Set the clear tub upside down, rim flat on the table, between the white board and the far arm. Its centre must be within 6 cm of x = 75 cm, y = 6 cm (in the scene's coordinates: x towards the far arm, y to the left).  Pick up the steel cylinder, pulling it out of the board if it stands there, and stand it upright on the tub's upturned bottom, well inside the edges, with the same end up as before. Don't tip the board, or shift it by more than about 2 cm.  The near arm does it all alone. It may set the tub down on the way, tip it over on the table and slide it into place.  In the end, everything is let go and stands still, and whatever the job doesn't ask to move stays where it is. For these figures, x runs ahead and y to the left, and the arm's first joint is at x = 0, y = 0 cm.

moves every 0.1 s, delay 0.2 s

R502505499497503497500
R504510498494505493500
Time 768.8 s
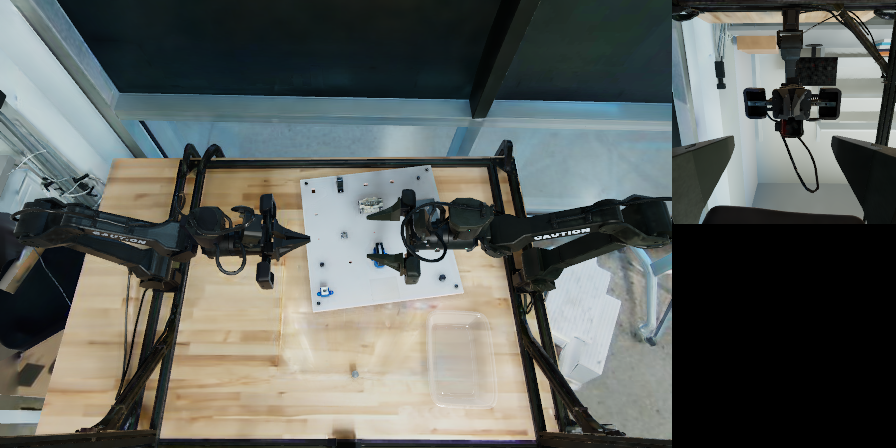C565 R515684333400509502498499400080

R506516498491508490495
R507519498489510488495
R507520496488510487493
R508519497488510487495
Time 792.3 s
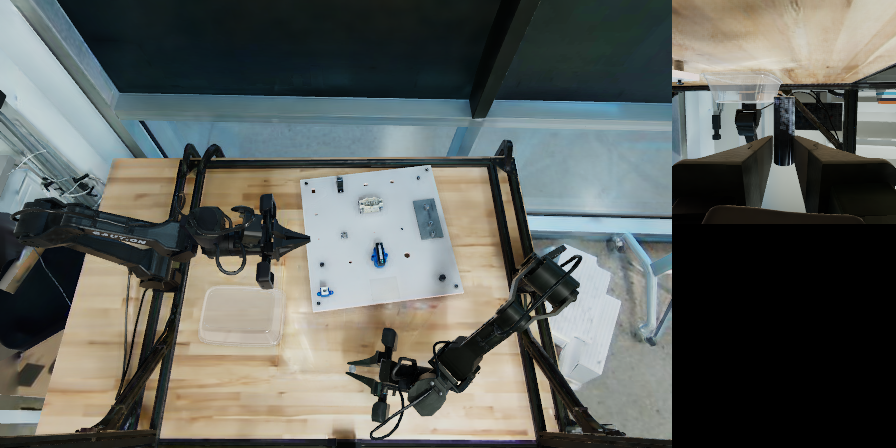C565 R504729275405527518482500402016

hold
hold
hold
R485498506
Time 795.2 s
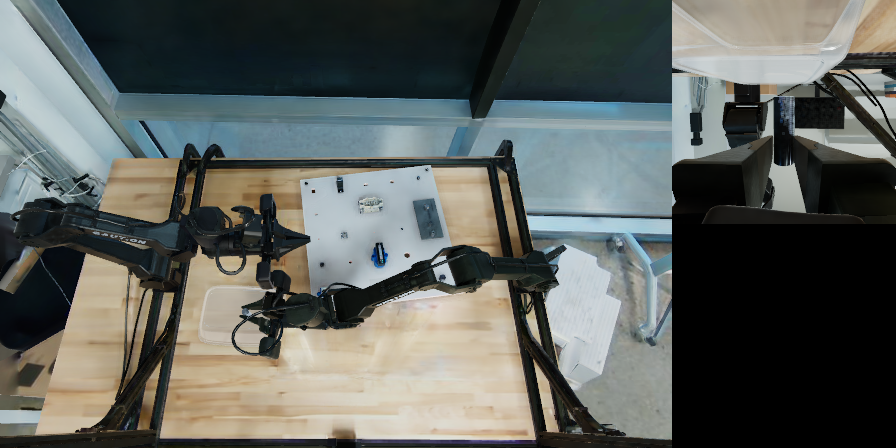C565 R445724304404525509490499400016

R495502503
R495502503
R495502502
R496502502
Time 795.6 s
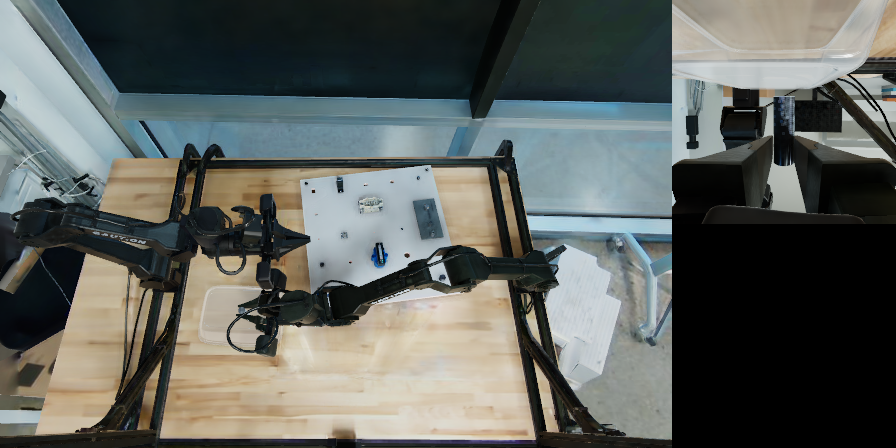C565 R443726305404526508492500400016

hold
hold
hold
hold
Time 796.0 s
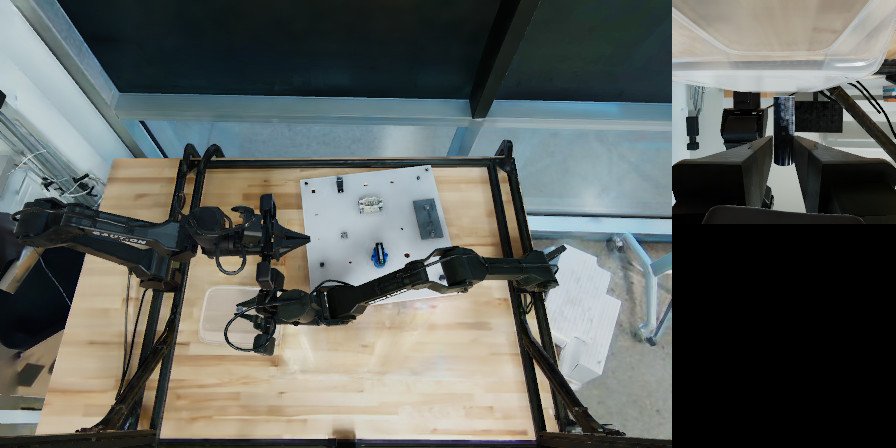C565 R441727306404526508491500400016

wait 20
R500502500
R500505500
R500505499
R500507500
R500505500
R500504500
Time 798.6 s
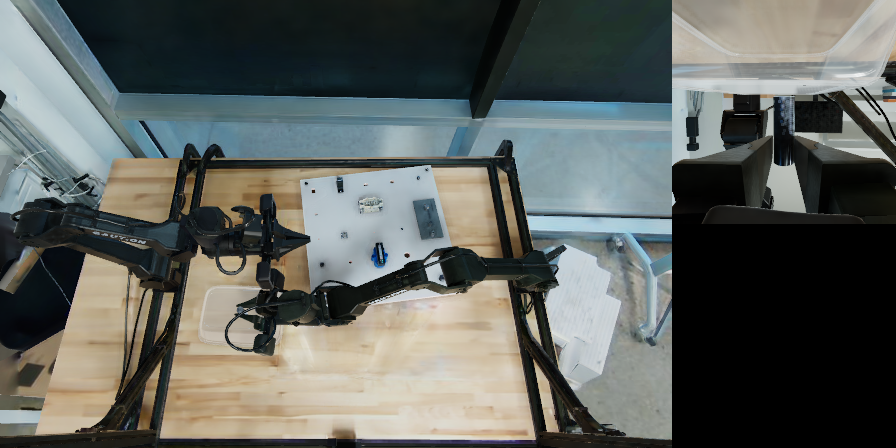C565 R441728306404526508491500400016

R500504500500499499529
R500502499500499499529
R500502500500500499524
R500501499500500500506
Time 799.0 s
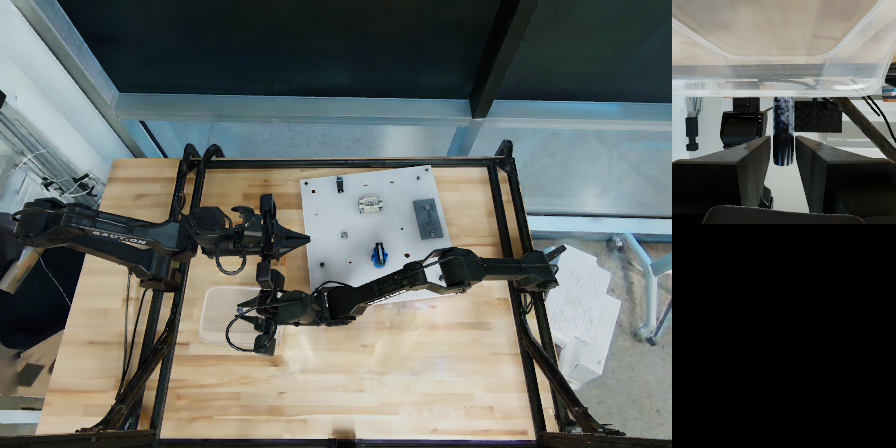C565 R441729306404526508492500400029

hold
hold
R500502500
R508500500
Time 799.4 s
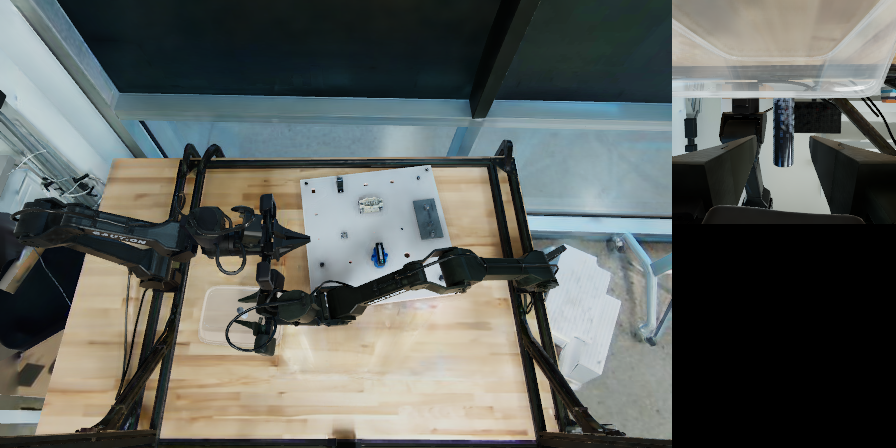C565 R441729306404526507492500400043

R516497499
R525487498
R530478497
R530471498
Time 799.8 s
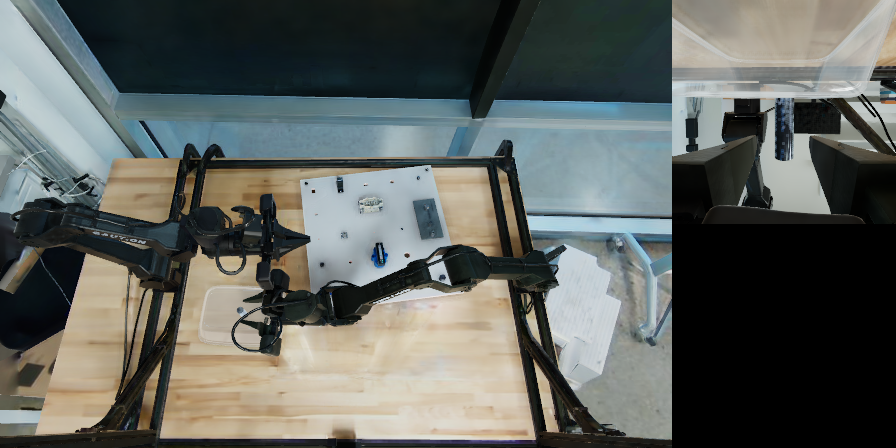C565 R446728305404527507492500400043

R527470498
R516481499
R506495500
R500502500
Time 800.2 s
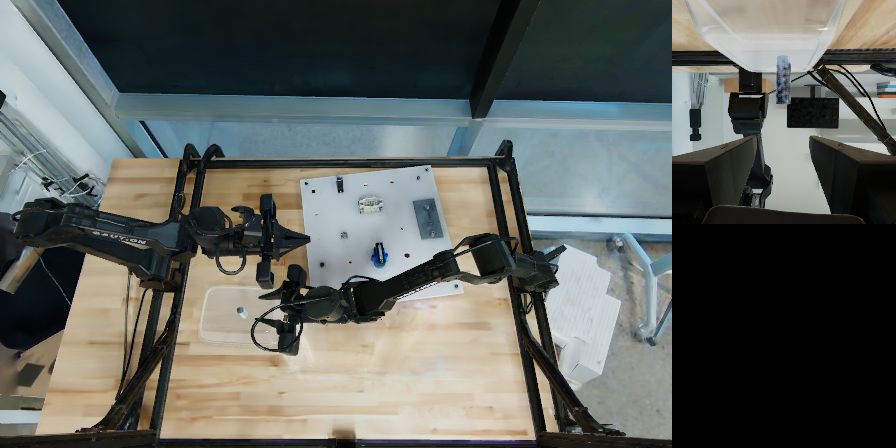C565 R456717304404526507493500400043

hold
hold
hold
hold
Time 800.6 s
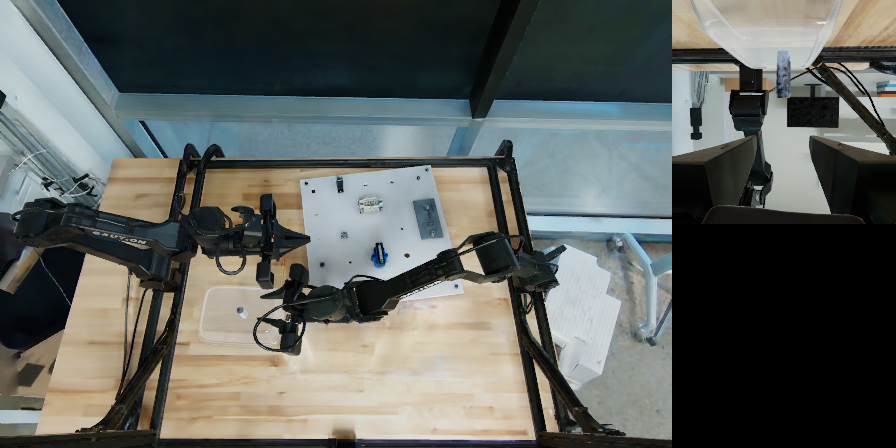C565 R457716304404526507492500400043

hold
hold
hold
hold
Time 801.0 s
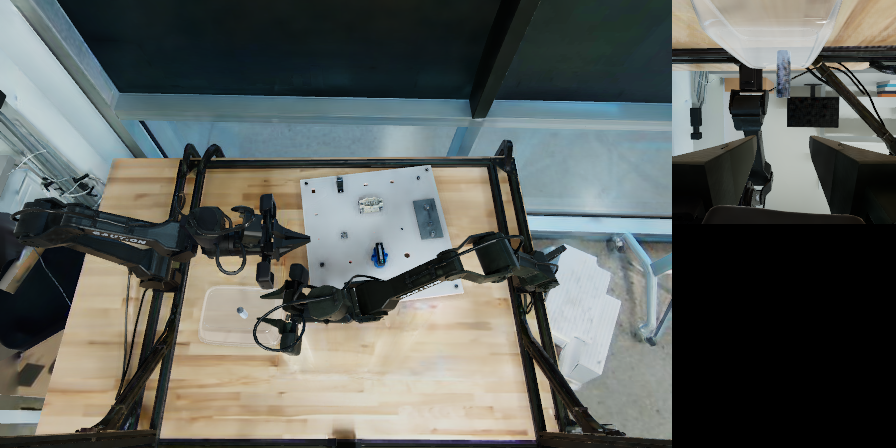C565 R457716304404526507492500400043

hold
hold
hold
hold
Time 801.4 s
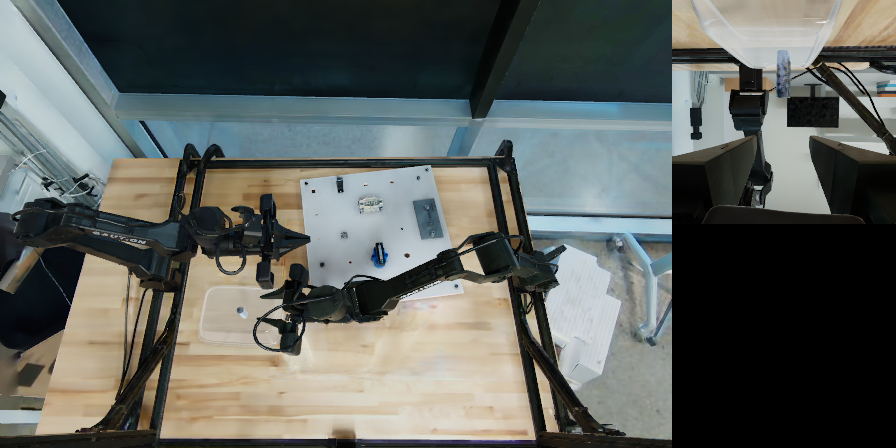C565 R457716304404526507492500400043

hold
hold
hold
hold
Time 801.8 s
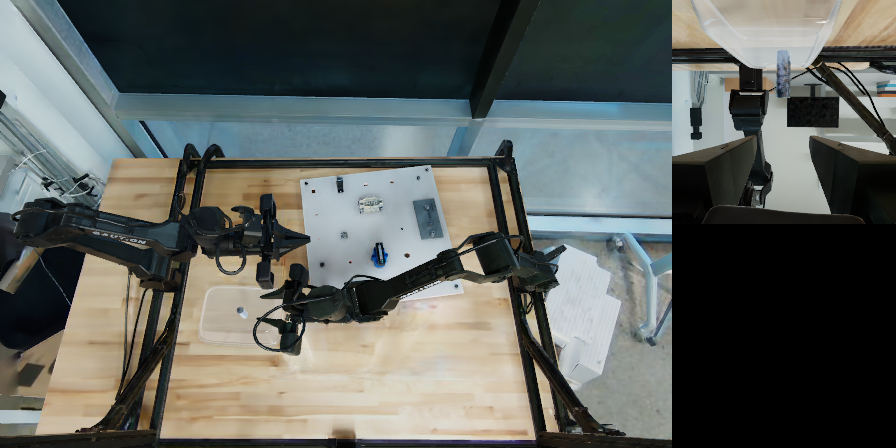C565 R457716304404526507492500400043

done
